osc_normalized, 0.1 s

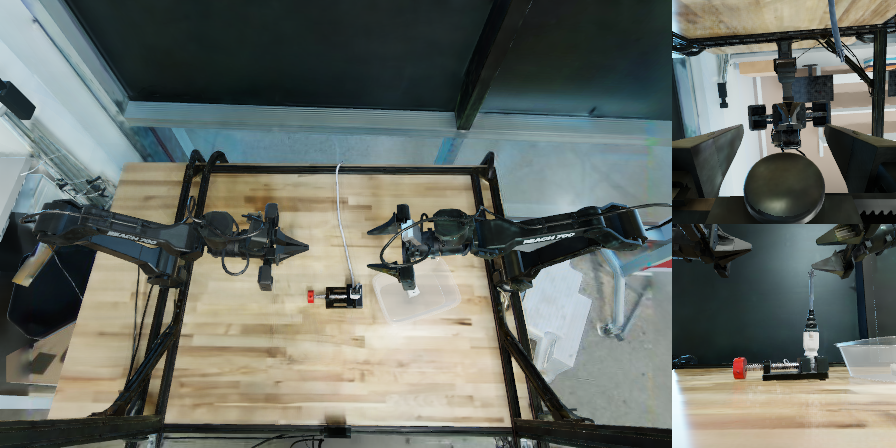R 388 0 247, 96 0 -27, 2 100 7, 78. Camera 468 315 1034, 0 -43 -90, -100 -1 0

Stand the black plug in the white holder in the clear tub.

[0.010, 0.023, -0.011, -0.010, 0.116, 0.000, -0.72]
